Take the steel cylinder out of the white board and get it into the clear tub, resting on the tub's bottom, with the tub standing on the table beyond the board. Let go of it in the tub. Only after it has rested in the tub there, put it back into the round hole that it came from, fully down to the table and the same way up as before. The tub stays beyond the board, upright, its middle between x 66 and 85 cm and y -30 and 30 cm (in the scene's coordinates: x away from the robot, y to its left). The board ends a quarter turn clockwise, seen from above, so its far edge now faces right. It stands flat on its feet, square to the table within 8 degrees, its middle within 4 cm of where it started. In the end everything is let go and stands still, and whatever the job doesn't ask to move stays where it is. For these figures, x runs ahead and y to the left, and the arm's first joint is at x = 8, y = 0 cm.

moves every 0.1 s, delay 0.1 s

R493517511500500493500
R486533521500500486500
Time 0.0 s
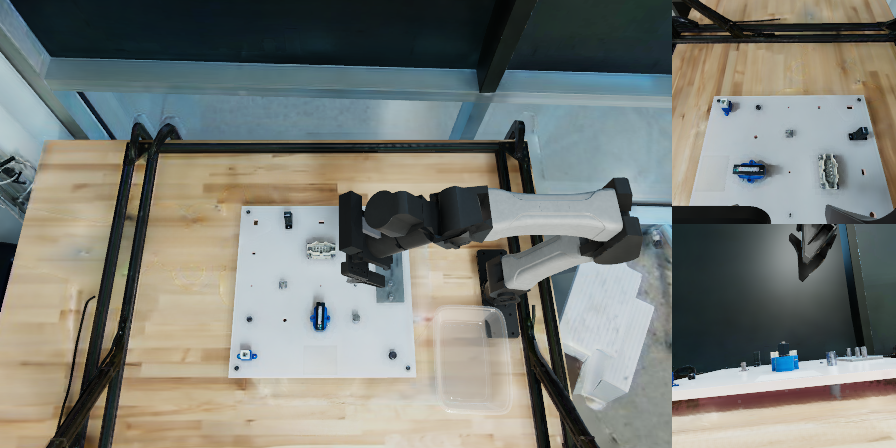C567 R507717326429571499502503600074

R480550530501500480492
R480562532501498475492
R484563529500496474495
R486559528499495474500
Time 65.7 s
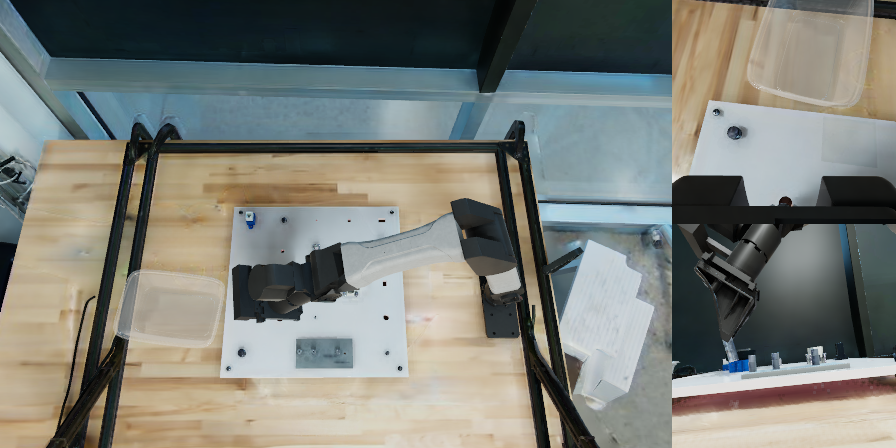C567 R471754310445583493490502599013

R502506501
R500501501
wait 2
R499503501
R499507502
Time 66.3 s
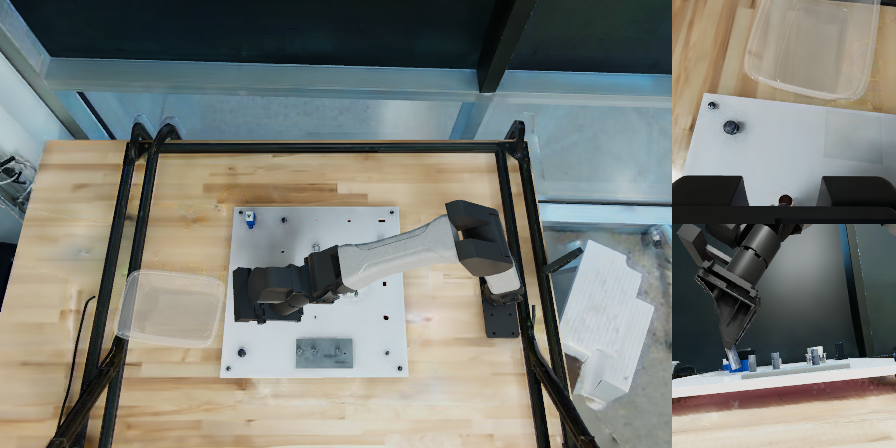C567 R471755310446584493490502599013

R500509502
R500511502
R500510502
R499508502
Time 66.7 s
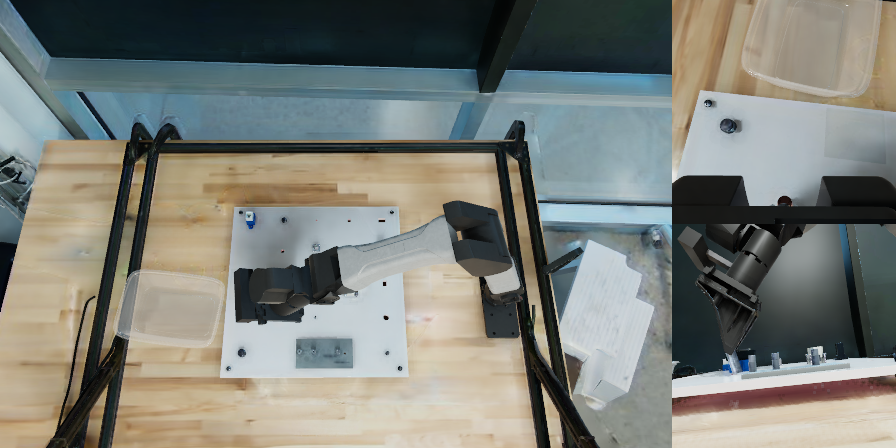C567 R471757311445583493490502599013

R500509501
R501510501
R502510501
R502511501501500497490
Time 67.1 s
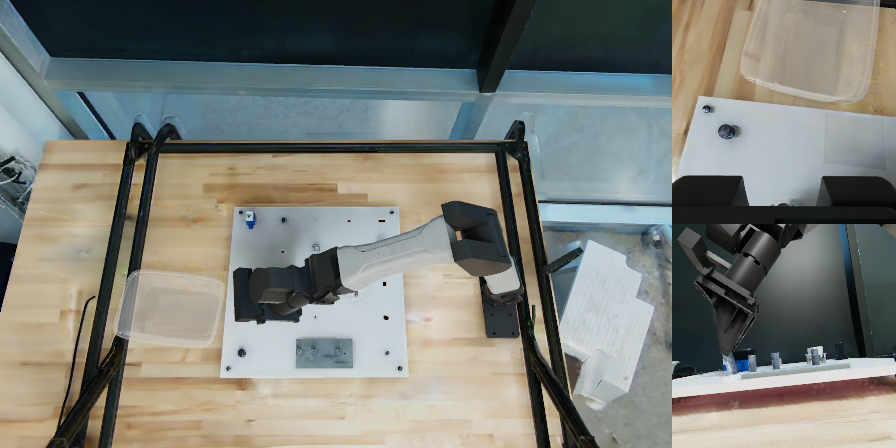C567 R470758311443582493490502600013

R503509501501500497490
R503507501501499497490
R503507501
R503507500
R504507501500500499490
R505507501
R506507501500500501490
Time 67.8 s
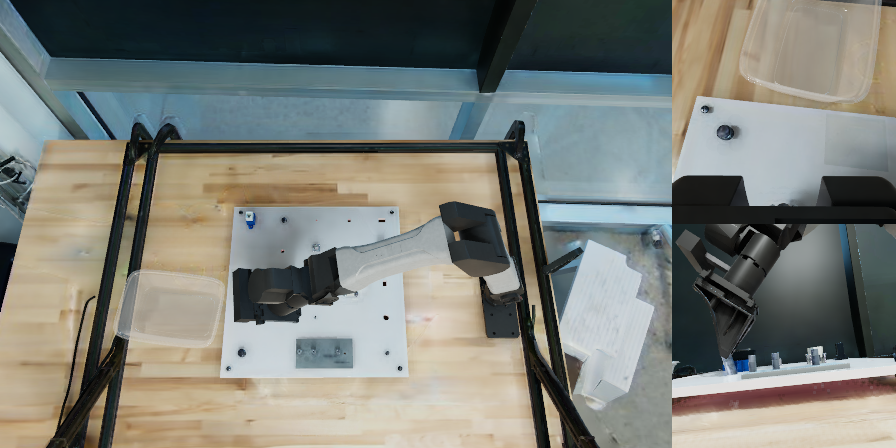C567 R470758311443582493490502600013

R507506501500500503490
R508506501500500504490
R509506502500500504490
R509506501499499505490
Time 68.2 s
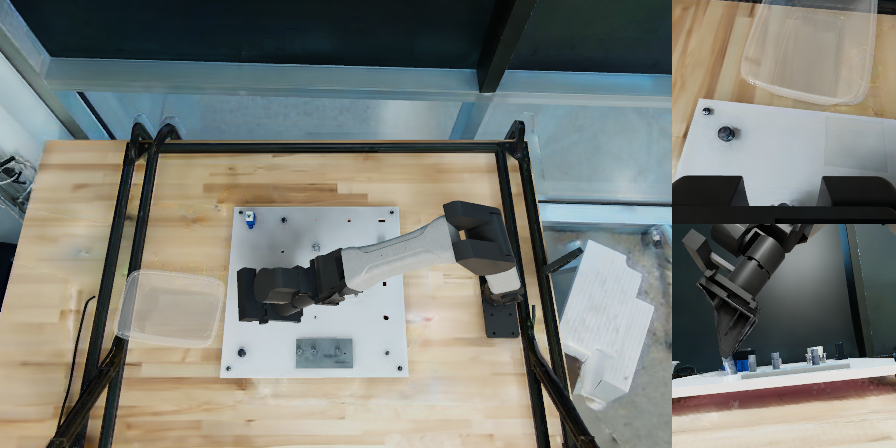C567 R470758311438578492490502599013

R510506501499499505490
R510506501500499505490
R509506502500500504490
R509505502500500503490
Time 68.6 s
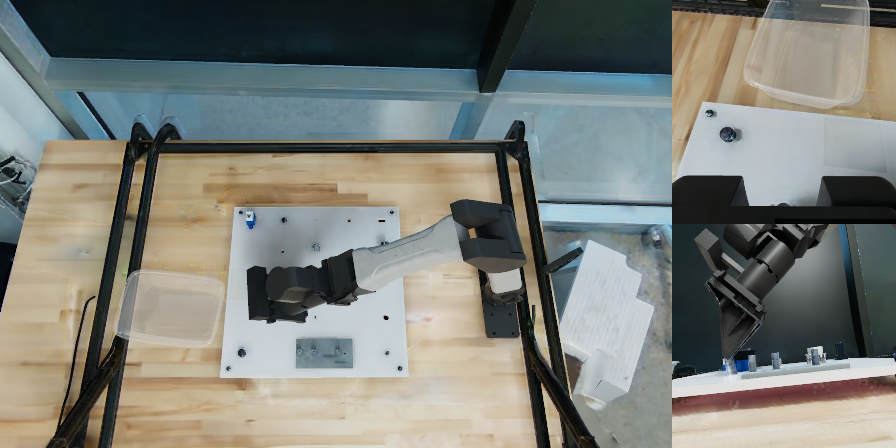C567 R470758311432573491490502599013

R508505501500500502490
R508505501500500502490
R507505501
R507504501
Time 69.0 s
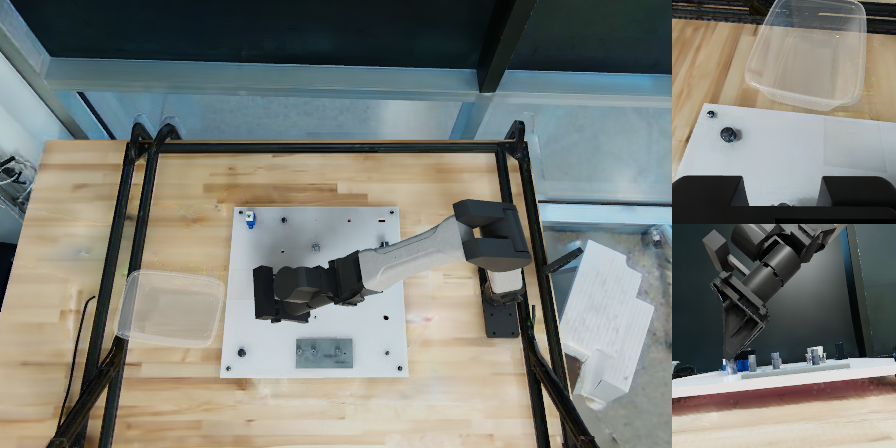C567 R471759311429570491490502599013

R507504501
R507503501
R507503501
R507503501
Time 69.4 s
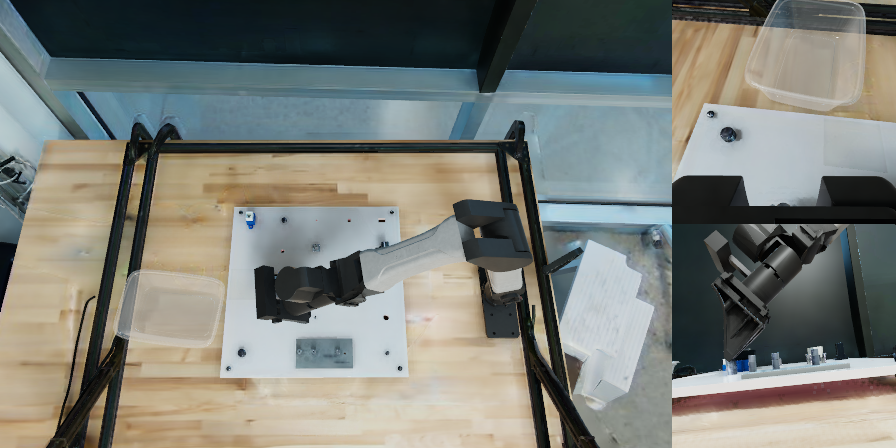C567 R471759311429569491490502599013

R506503501
R506503500
R506503501
R506502500
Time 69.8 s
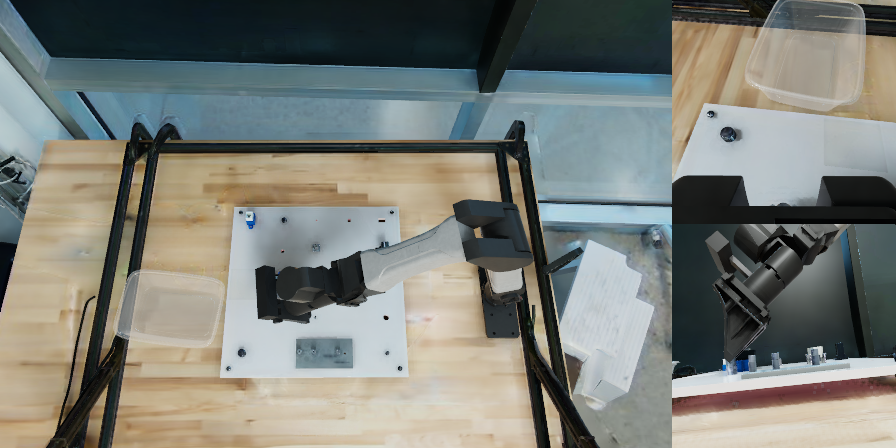C567 R471759311428569491490502599013

R506502500
R506502500
R506502500
R505501500
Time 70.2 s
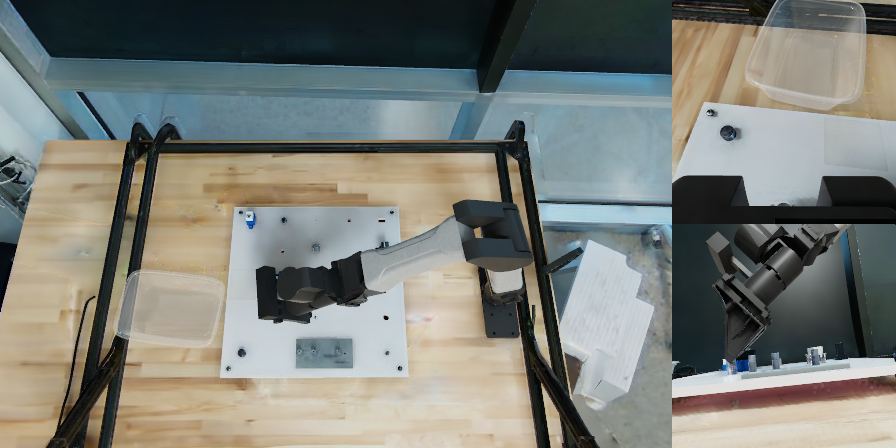C567 R471760311428569491490502599013

R505501500
R505501500
R505501500
R505501500
R504501500
R503500500
R502500500
hold
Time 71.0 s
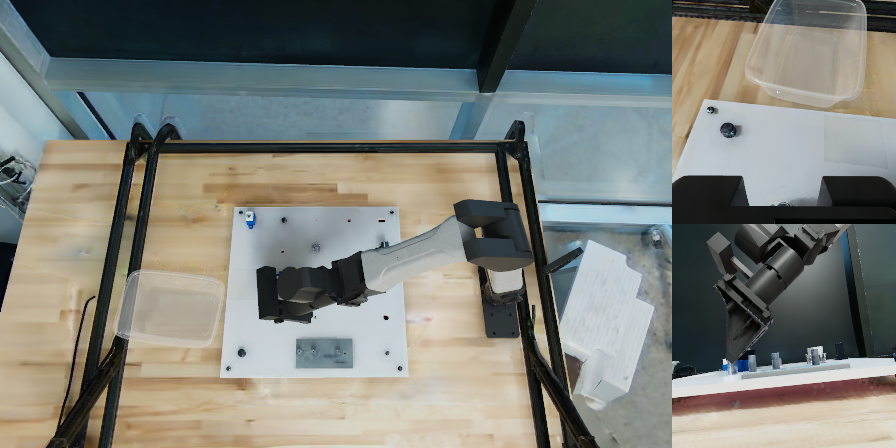C567 R472760311429570491490502599013

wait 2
R500503500
R500507500500500501490
R500510500
R500514500
R500514500
R499514500
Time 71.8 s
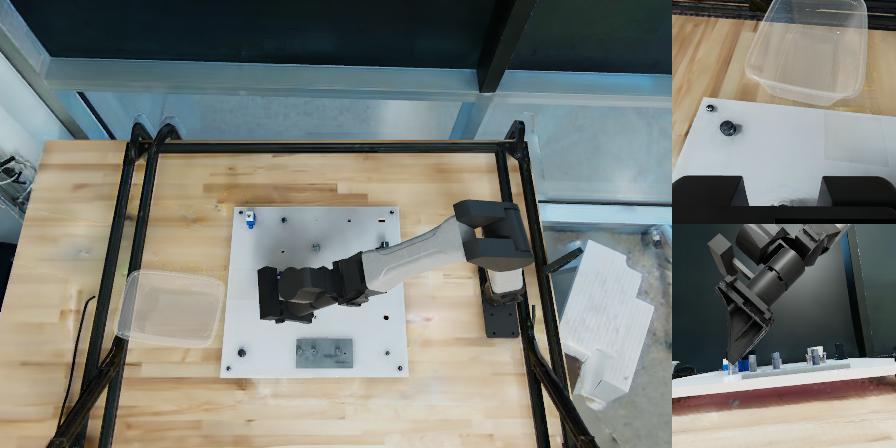C567 R472760311429570491490502599013

R499513500
R499513500
R499513500
R499512500
R499512501
R499513501
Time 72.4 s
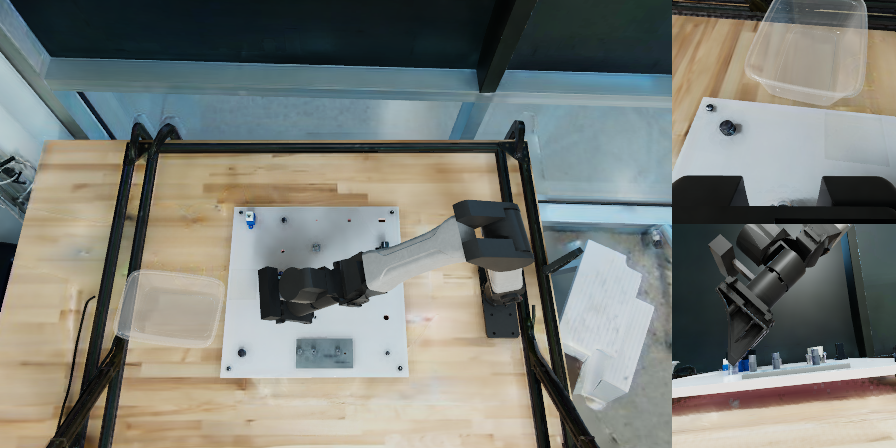C567 R472761311429569491490502599013

R499512500
R499511500
R499509500
R499506500
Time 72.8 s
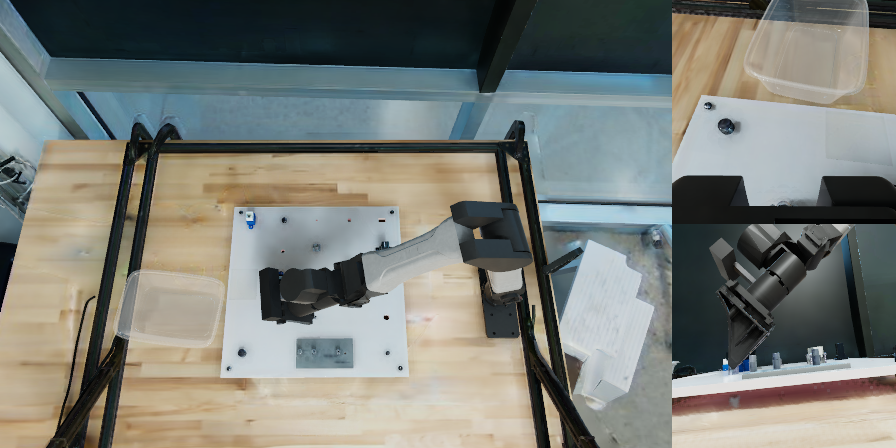C567 R472762311428569491489502599013

R499506500
R499505500
R499502500
hold
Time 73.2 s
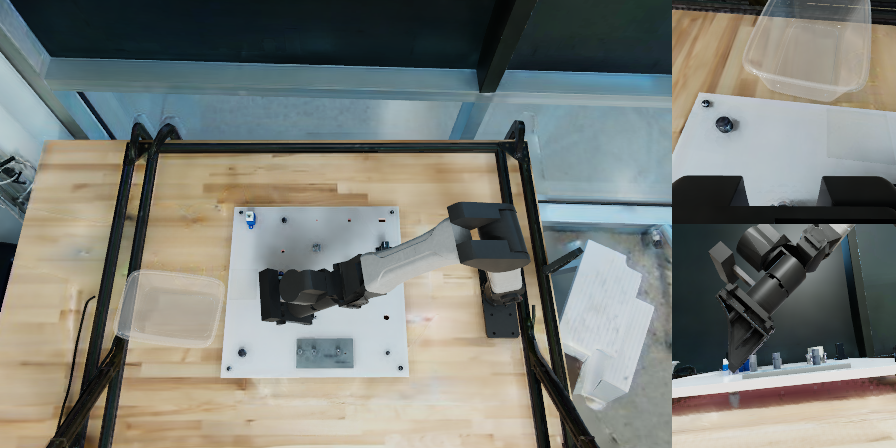C567 R472763311429570491490502599013

hold
R499498501500500500514
R499496500500500500513
R499491500500500500527
R496483498499499502513
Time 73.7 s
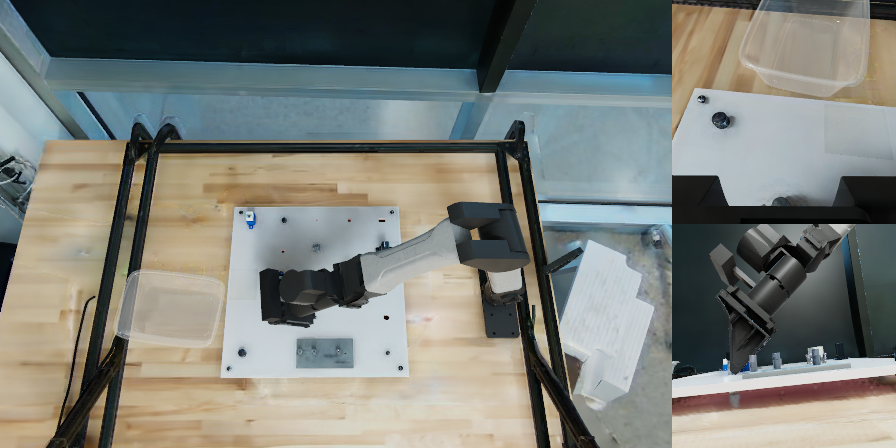C567 R473764312430571493491501600031

R497474498499499502521
R498465494498498502510
R502454495498498503519
R504443494497497506511
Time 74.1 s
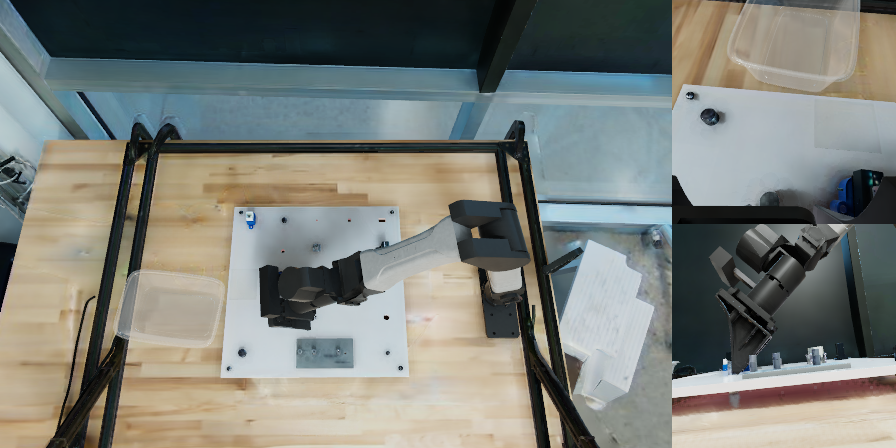C567 R476764314434575495493500600057

R506433494497497510517
R504426494496497514508
R495433493496497516506
R490448492496497515500
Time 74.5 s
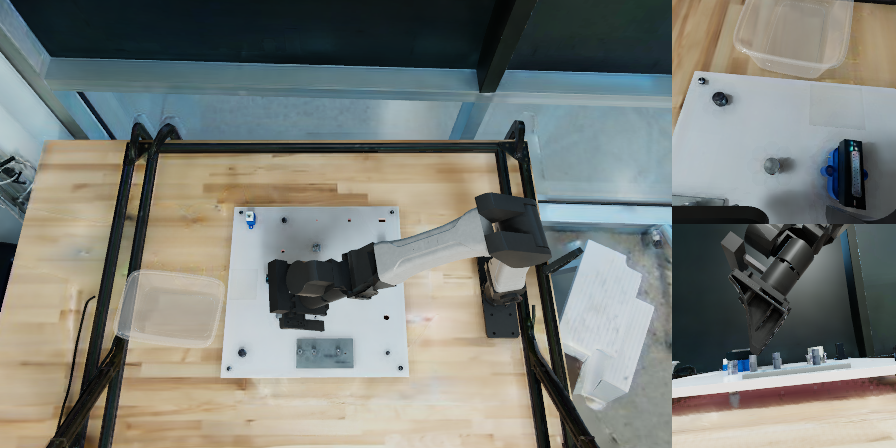C567 R482754315435576495492500600074

R487463492496498513500
R486468492497498512500
R484466491497498513500
R482464491496498514500
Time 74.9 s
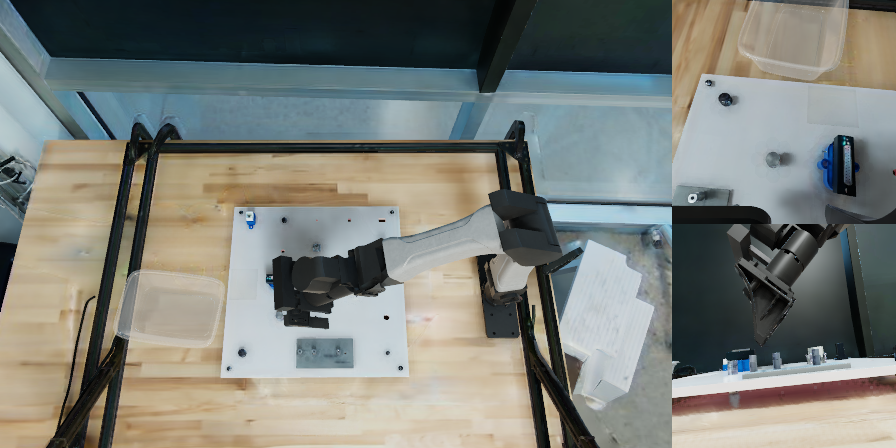C567 R484754315436577495492500600074

R482465492496498514500
R482468493497498513500
R483476495498499511500
R485485497499499507500
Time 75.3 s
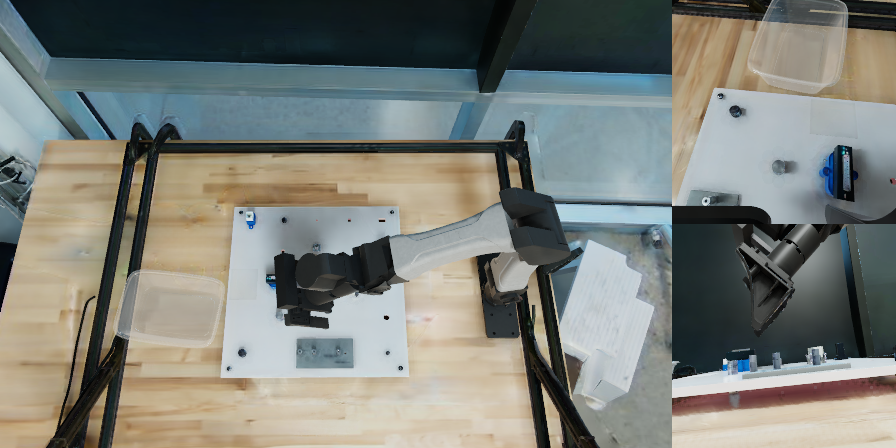C567 R482747313430571492491502600074

R489490498499500505500
R492493499499500503500
R496498500
hold
